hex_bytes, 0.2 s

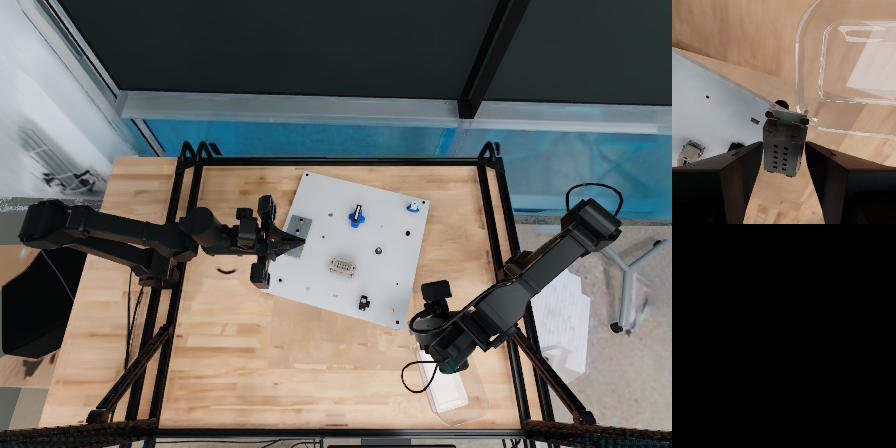R 207 902 161, -33 93 15, 18 22 -96, 34. Camera 1023, 0 91 42, 100 0 0

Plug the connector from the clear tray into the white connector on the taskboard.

7DD7D580A800800800FFF
